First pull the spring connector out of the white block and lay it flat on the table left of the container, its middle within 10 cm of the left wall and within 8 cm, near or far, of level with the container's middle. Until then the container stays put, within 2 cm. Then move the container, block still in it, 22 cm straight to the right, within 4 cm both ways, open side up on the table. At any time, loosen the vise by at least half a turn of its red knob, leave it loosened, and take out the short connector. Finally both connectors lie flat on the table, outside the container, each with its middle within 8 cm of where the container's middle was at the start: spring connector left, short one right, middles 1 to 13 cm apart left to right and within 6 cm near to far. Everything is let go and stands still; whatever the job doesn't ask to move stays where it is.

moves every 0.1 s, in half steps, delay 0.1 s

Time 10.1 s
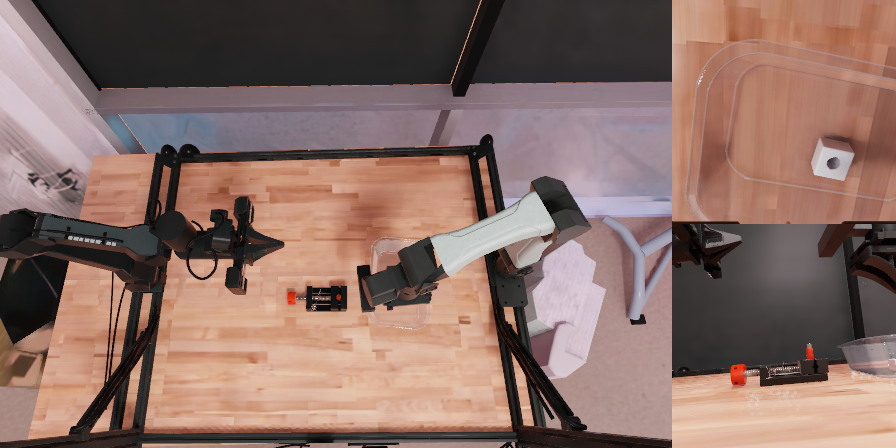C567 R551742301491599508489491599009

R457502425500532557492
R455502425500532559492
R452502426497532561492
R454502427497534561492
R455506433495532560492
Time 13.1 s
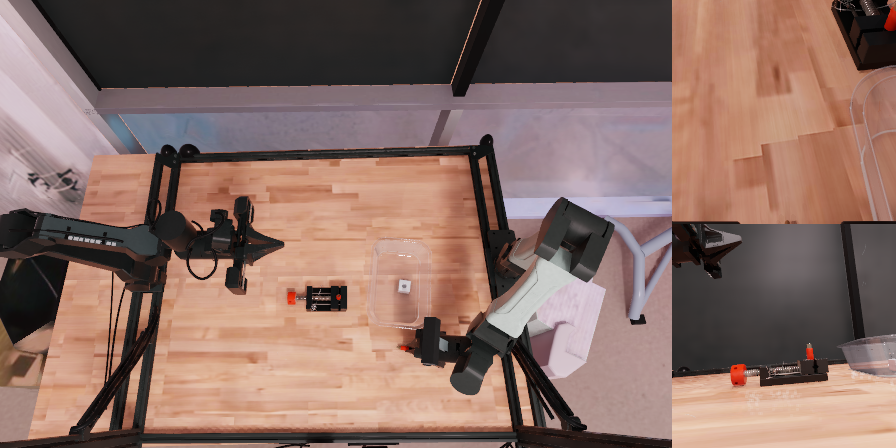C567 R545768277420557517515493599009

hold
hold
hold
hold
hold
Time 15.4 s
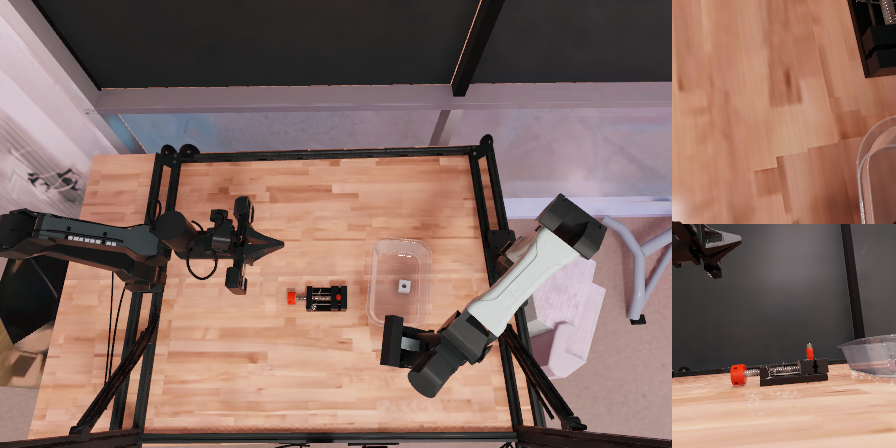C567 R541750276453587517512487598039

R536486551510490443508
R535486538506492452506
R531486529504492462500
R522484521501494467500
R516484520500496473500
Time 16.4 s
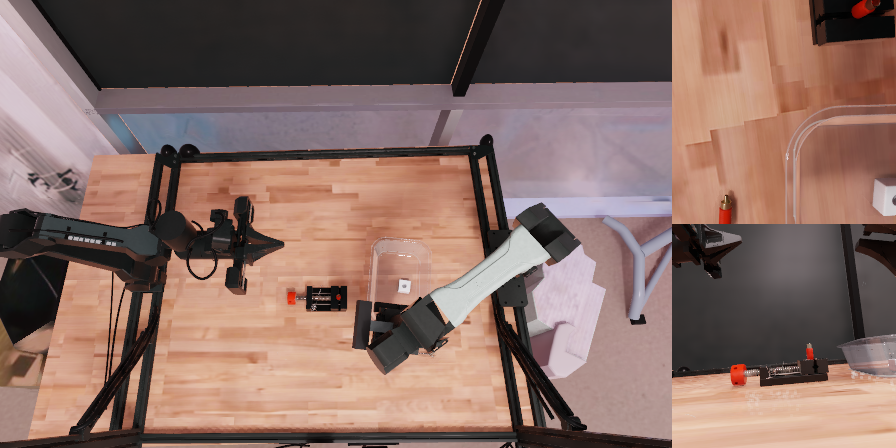C567 R542746287480595524506476597046

R510490502496498489500
R508490500496498491500
R506490499496498491500
R504490499497500493500
R504494501
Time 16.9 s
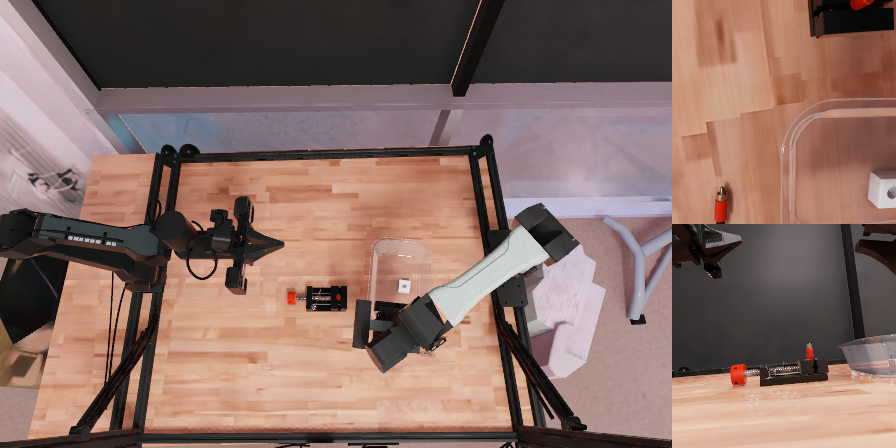C567 R543745287483596524505477597046

R506500501
R504502501
hold
hold
hold
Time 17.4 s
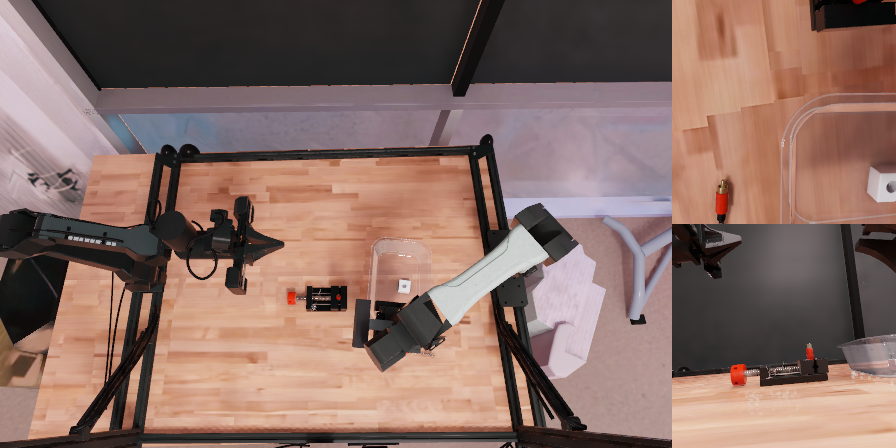C567 R544745287485596523505477597046

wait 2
R497512503
R494526507500498500500
R492544510
R489558512
R488554508
R484546501497498505500
R482538498494496507500
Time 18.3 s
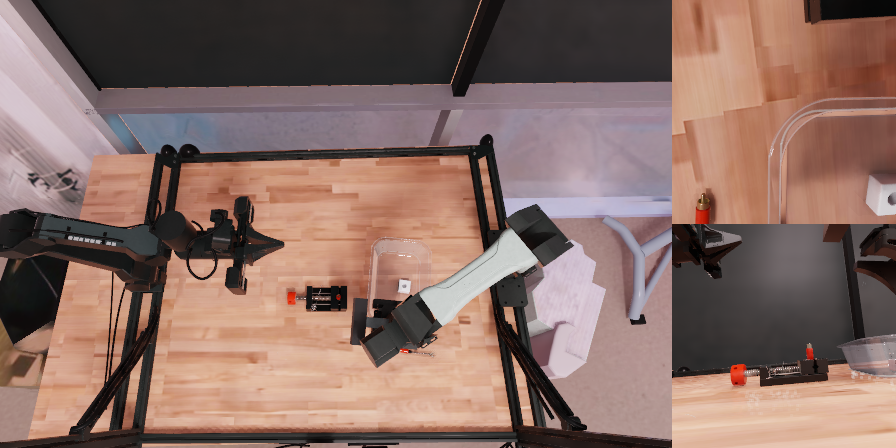C567 R544752290488596525504475597046

R484534499494498507500
R486534499497498505500
R488532499
R490526498
R492524498
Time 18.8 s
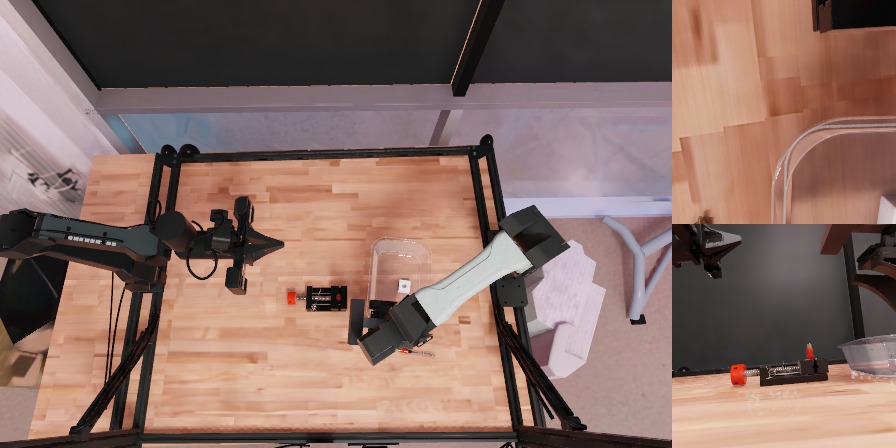C567 R542756290486596524503476597046

R492524500
R492526500
R494522501
R494516501
R494512499
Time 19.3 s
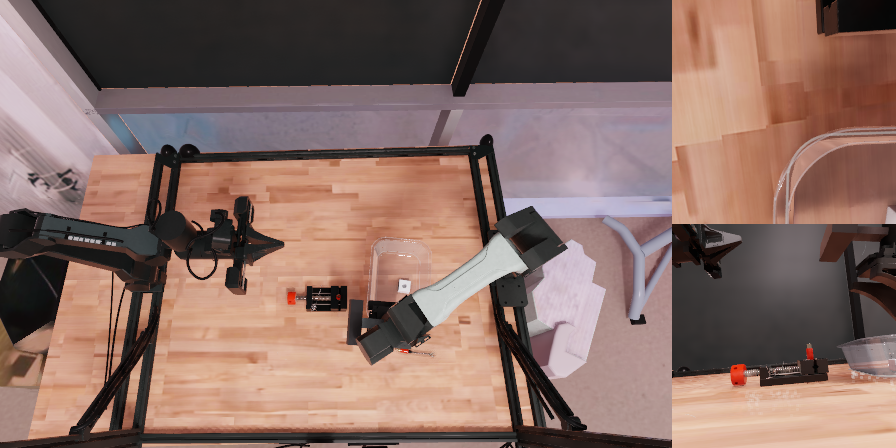C567 R541758290486596524503476597046

R496510499
R496510499
R498510500
R498508500
R498506500
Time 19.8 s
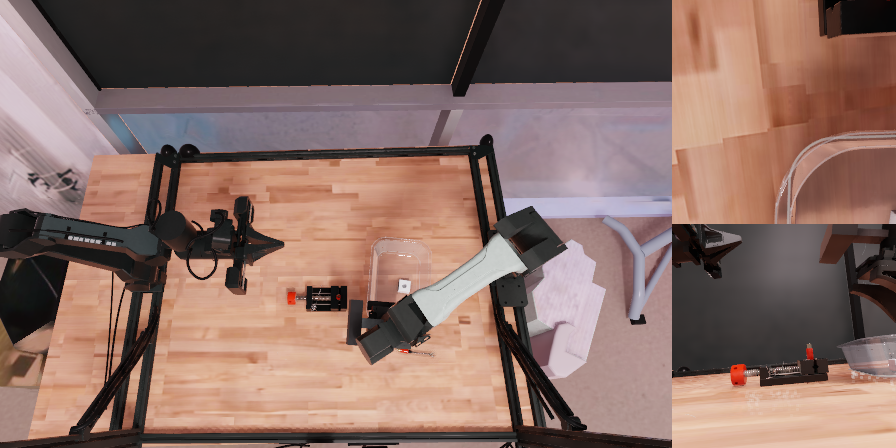C567 R541760290485596523503477597046

R496502499
hold
hold
hold
hold
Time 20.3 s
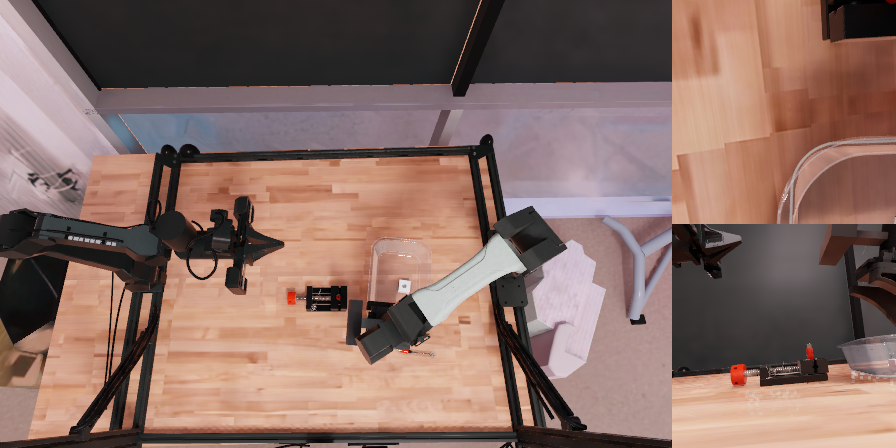C567 R541760290484596523503477597046

R502498500500502500460
R502498500500502500460
R502500500500502500467
R502500500500500500489
R502500500500500500491
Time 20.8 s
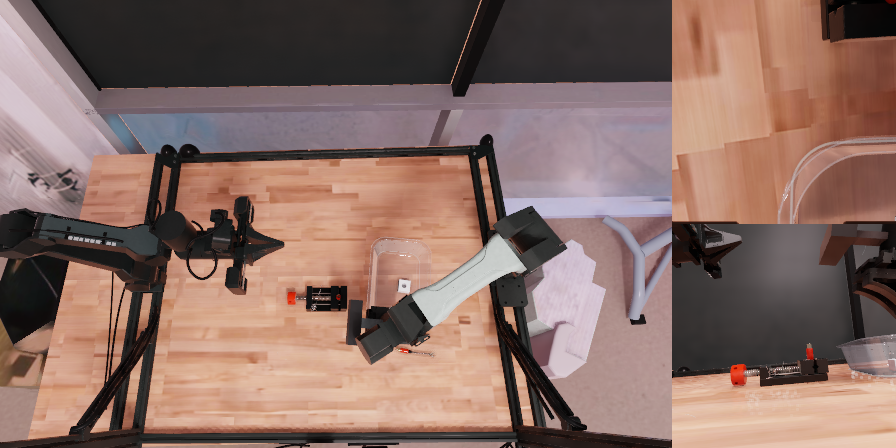C567 R541760290484596523503477597009

R502500500500500500491
R502500500500500500491
R503492515
R502484531500496498491
R502484558
R500484578500494498491
R498486585500494500492
R495486583497492503492
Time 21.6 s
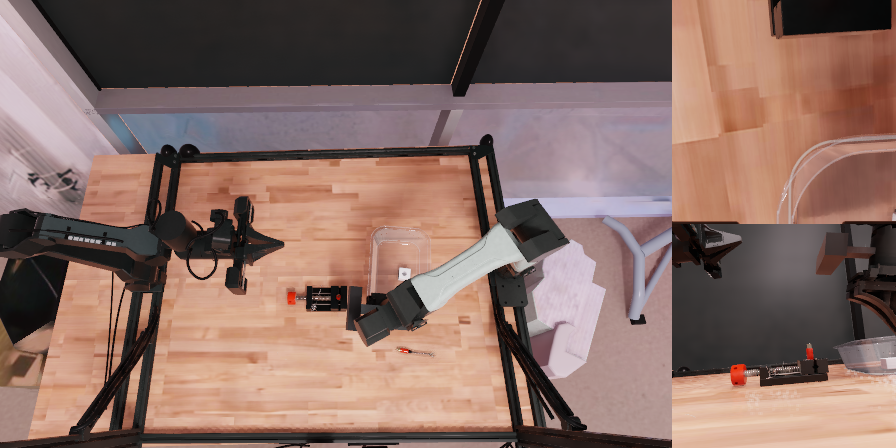C567 R542759302488596525503475597009

R490488578497492505492
R488488575495490505492
R485488572494490507492
R485490572494490507492
R486490573494490507492
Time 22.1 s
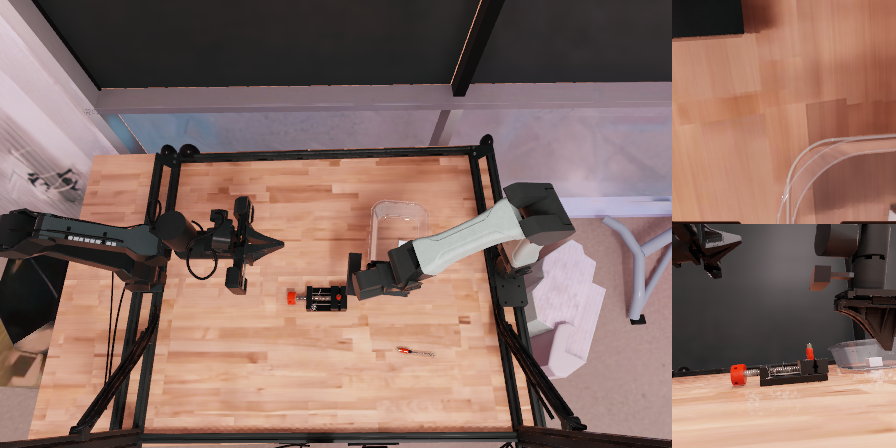C567 R542759320488596526504475597008

R486490573494490507492
R486490573495490505492
R486490566494488507492
R485490544494488507492
R487490534494490507492
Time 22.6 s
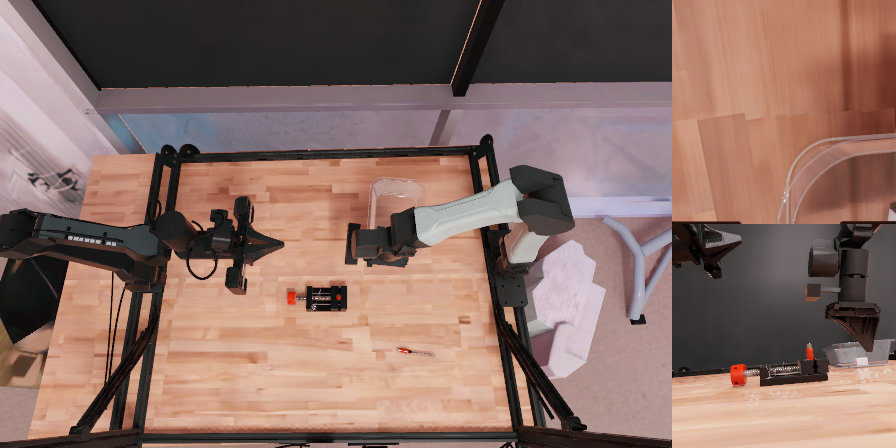C567 R542759336488596526504475597008

R486490528494490507492
R486492528492492507493
R486492526494494507493
R486492517494494507492
R485494511494496507492
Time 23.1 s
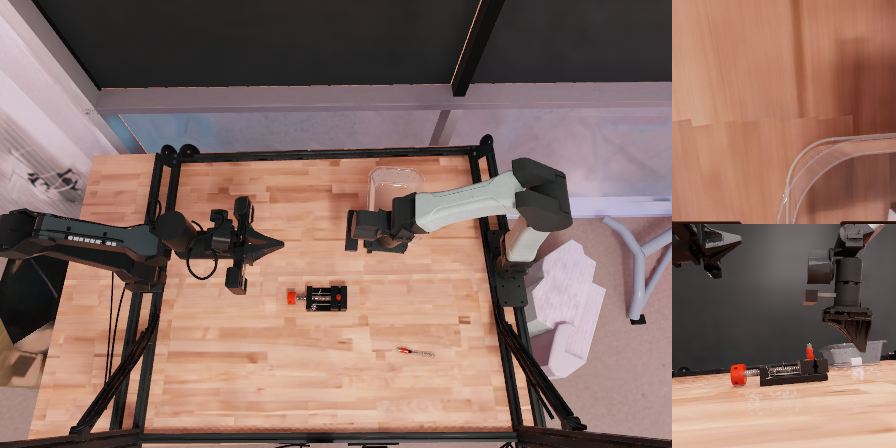C567 R542759342488596525503475597008

R486498509494498509493
R486500509494498509493
R486502509494500509493
R486500507492500507493
R485500501492498507492
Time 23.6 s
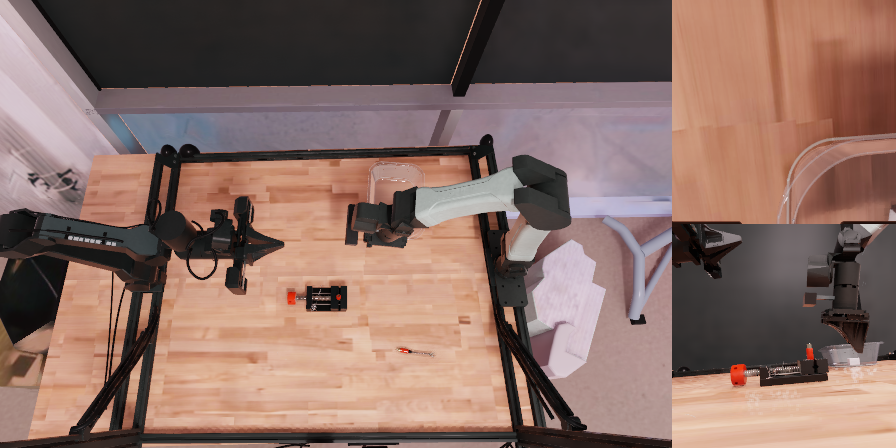C567 R542760346487596526504475597008

R486500497492498507492
R485498493492498507492
R486498491492498507492
R486500491492496507492
R486500491492498507492
R486498491492498507492
R488498491495498505492
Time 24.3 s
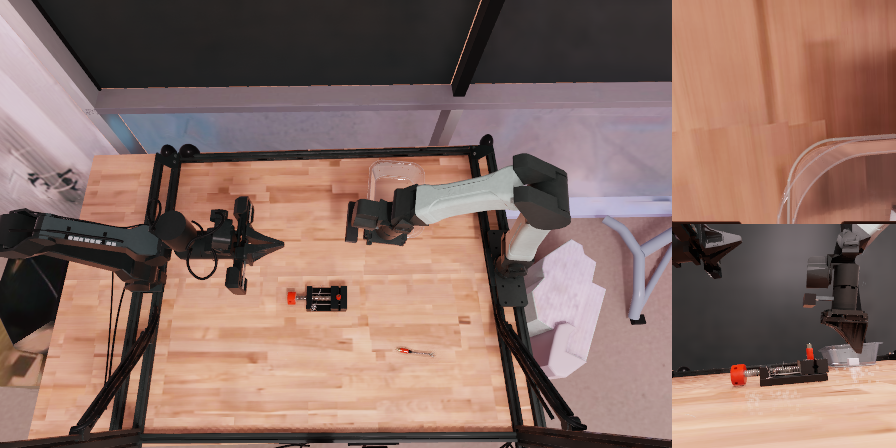C567 R542760346487596525504476597008

R488498491495498505492
R488498491497498505492
R489498494497498505492
R491498494
R493498496
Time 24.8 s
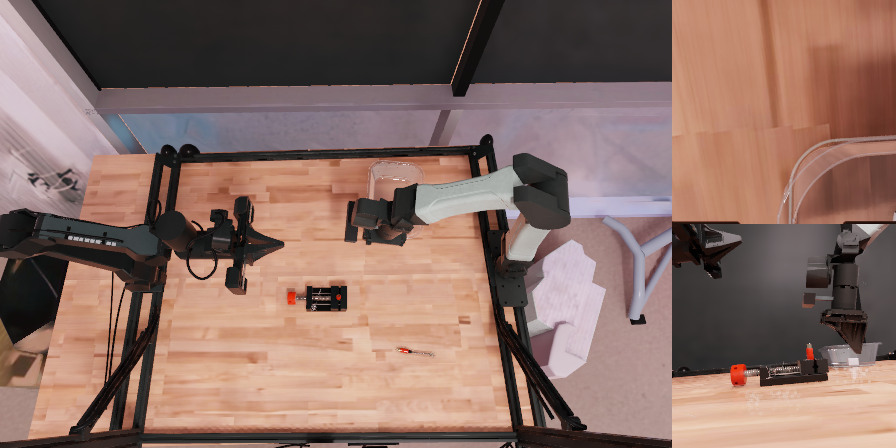C567 R541760346486596523504477597009

R495498497
R496498499
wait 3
R498498500500500500530
R498498500500500500530
R500498502502500500527
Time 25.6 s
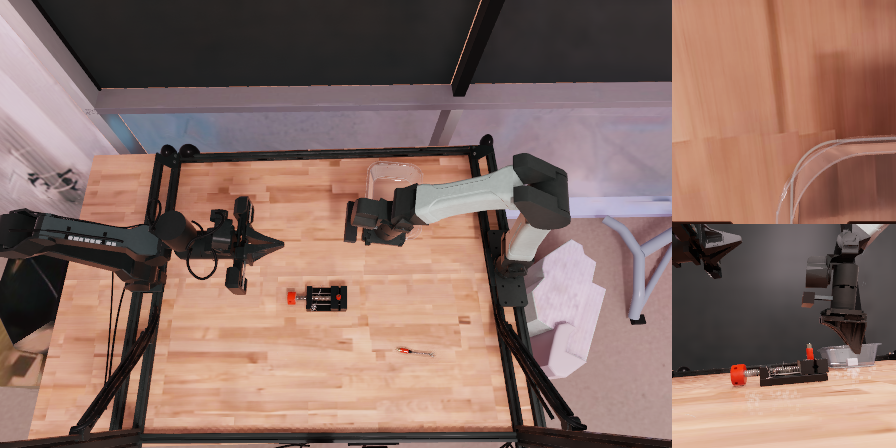C567 R539760344482597518504482598037

R512496513508502493505
R517496516510502492500
R517496516510502492500
R516496514508502491500
R516496512508502491500
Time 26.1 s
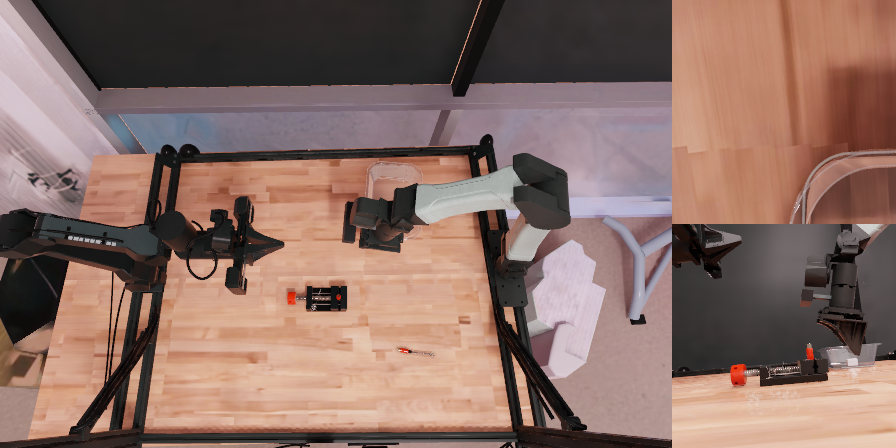C567 R539760344482597519504482598038

R517480506508502493500
R515462499505502495500
R510438492
R503420484503504503500
R485428472507502508500
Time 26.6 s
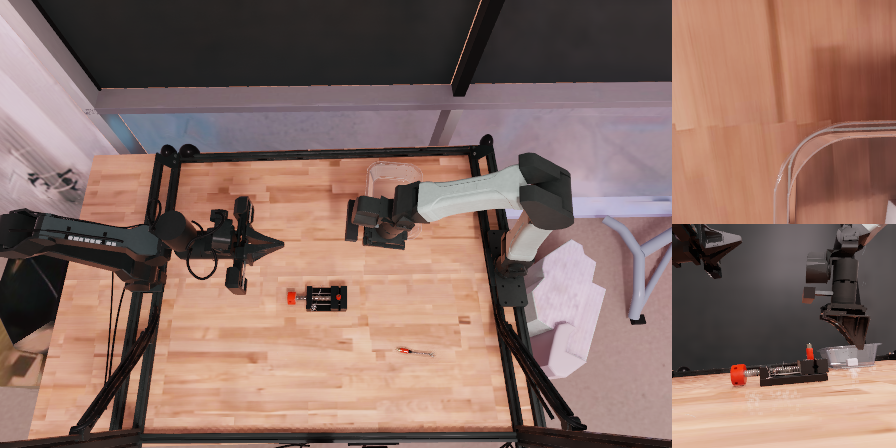C567 R541753345485596522503478598038

R475444464511502506500
R459470454513500507500
R447484450514498509500
R437496450514498509500
R433506449516500510500
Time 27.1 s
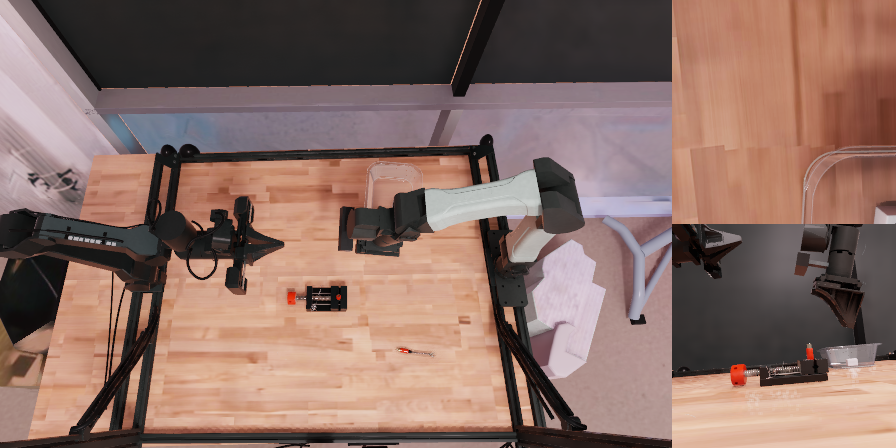C567 R532744336475593529499470596038

R427506450516500510500
R423504451517500514500
R419502450517498516500
R419504450517498516500
R417508448517498518500
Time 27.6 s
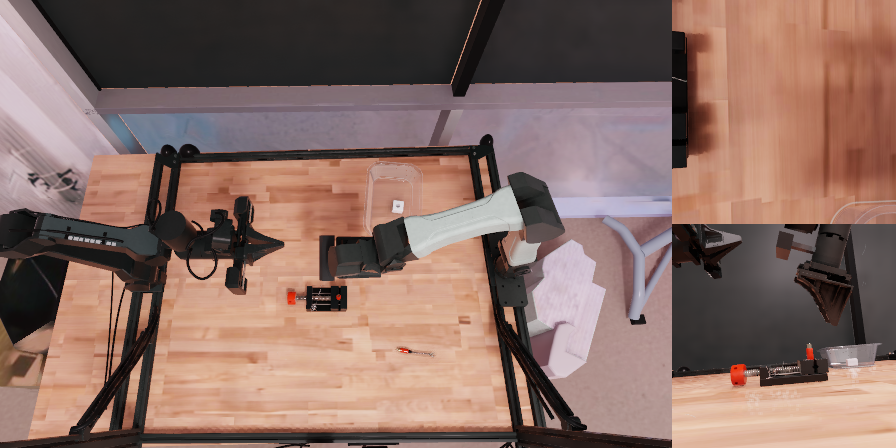C567 R519744326468587537495460591038

R416512445515498517500
R416518445515498517500
R414520443514498519500
R416526443516496520500
R418530442516496520500
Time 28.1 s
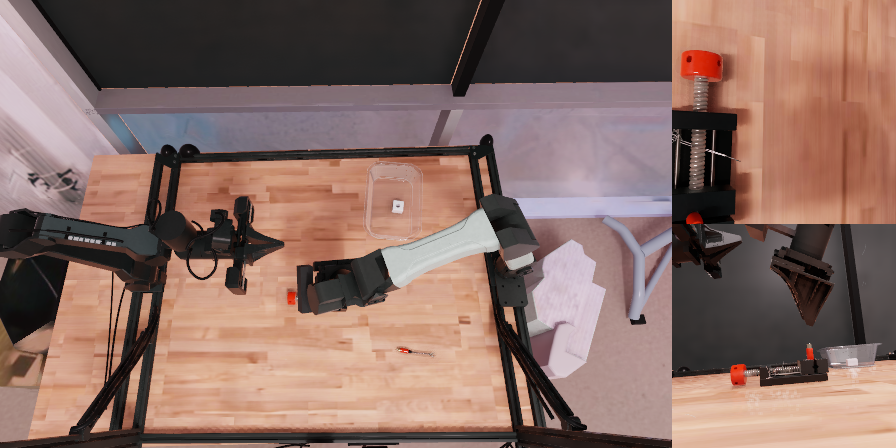C567 R504745314458579544493448585038

R422532442514496519500
R427532448510496519500
R438528456509498516500
R447526462507498514505
R454524468506498511505
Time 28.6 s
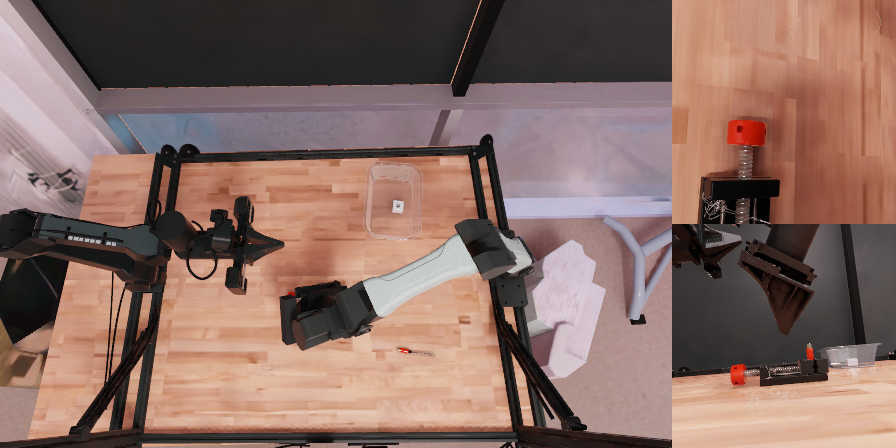C567 R494749307451573548493442581039

R461524471504498511500
R467524473502498509500
R471526475503498507500
R472524478503498507500
R474526476501498506500
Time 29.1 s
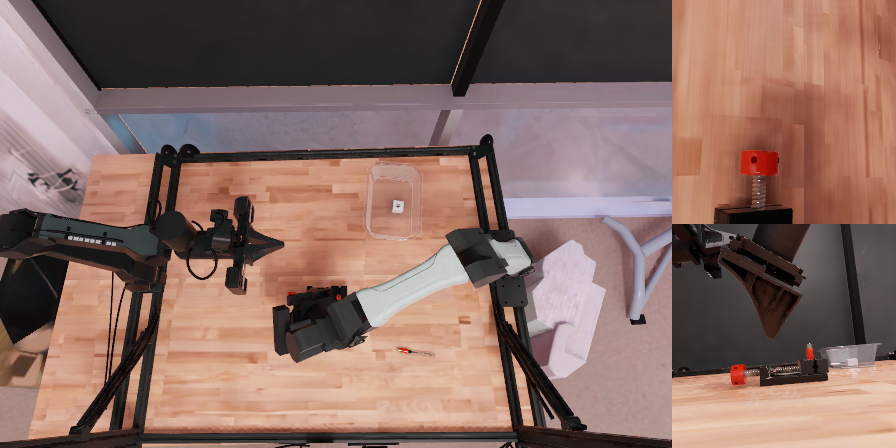C567 R490749304448570549495440580043

R476528477
R475528474
R478526477
R484524480
R487524485
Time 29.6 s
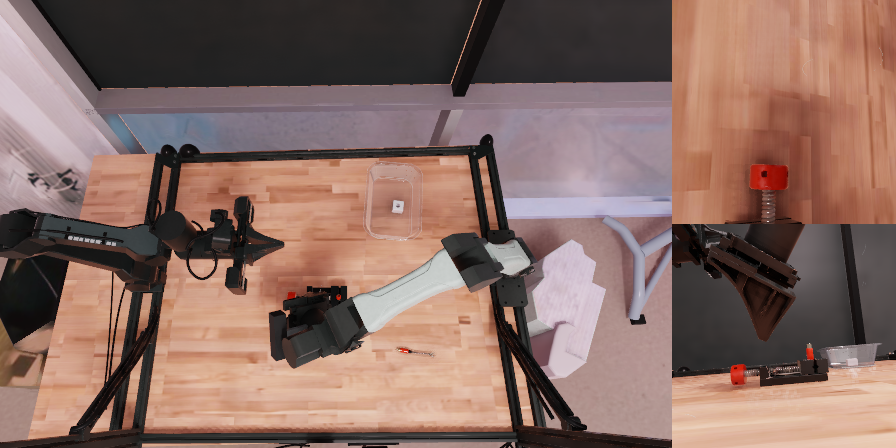C567 R488750302447569549495440580043

R488524487
R490522488
R494514491
R495504495
R497498497
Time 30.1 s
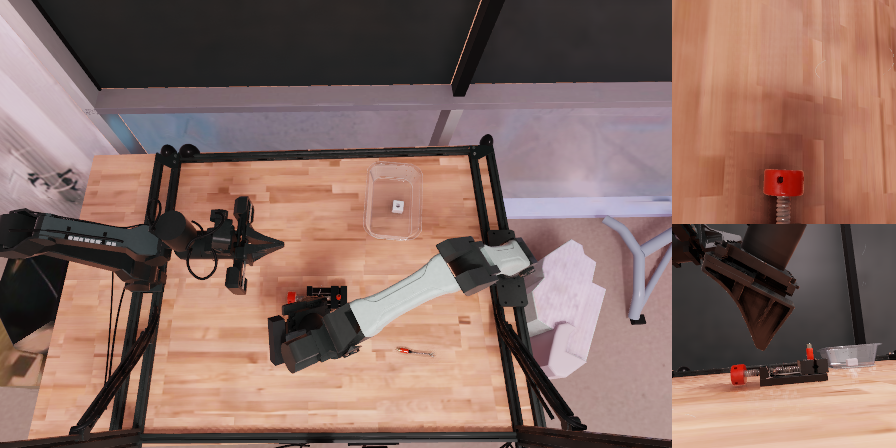C567 R487753301447569549494439579043

R496498499
hold
hold
hold
hold
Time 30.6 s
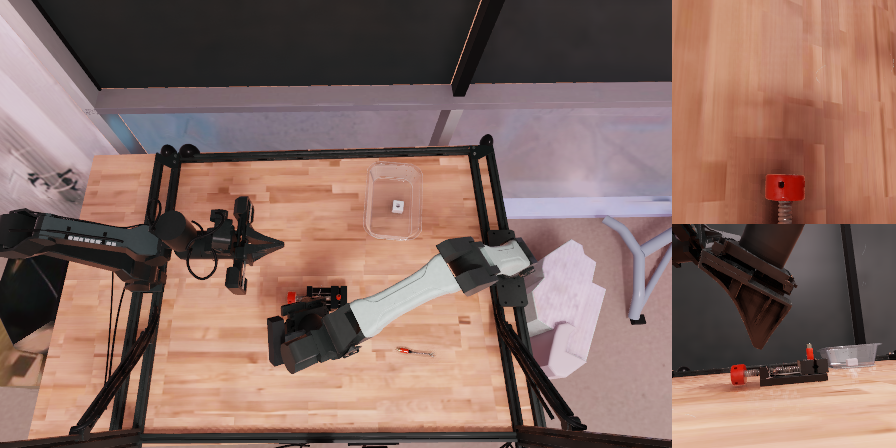C567 R486753300446569549495440580043

hold
R492514510500498498500
R482526519
R470540526
R467544530
R466540534
R474522527
R476512517
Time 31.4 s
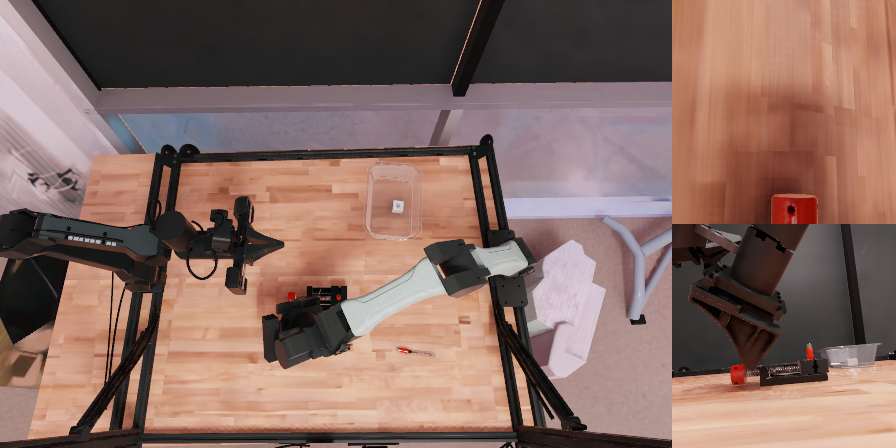C567 R482761304447568550496439579043

R477510511498494502500
R479514512498494502500
R483516515498494498500
R488520518499496496500
R490524518499496494500
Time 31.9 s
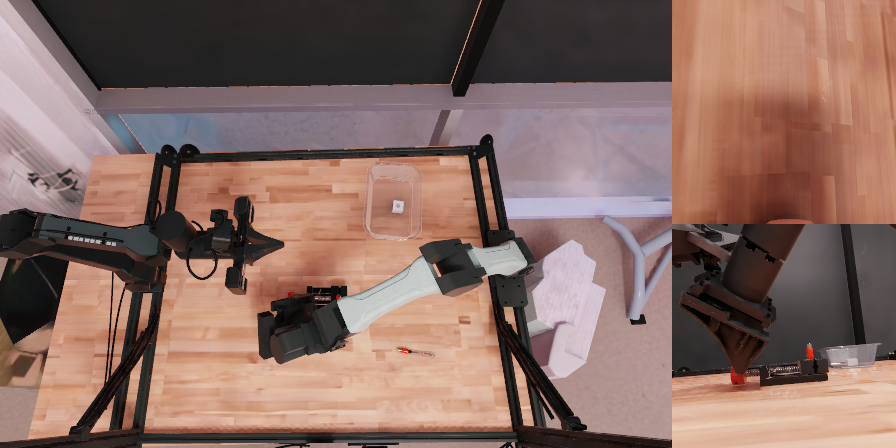C567 R479762305444567550497439579043

R488522518497496495500
R489516514497496495500
R487512512497496497500
R490508508497496497500
R492508507497496497500
